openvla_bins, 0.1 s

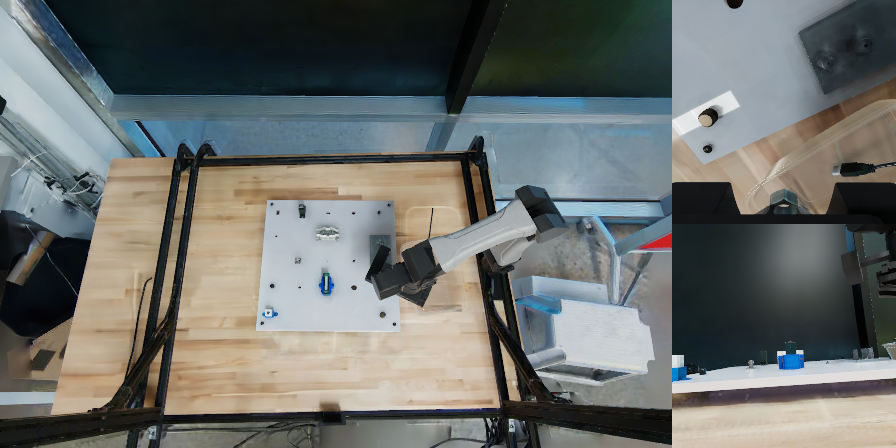R 217 189 991, 4 38 93, 45 -83 32, 20. Camera 1078, -1 -39 -92

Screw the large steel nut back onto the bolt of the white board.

121 130 127 128 122 115 0
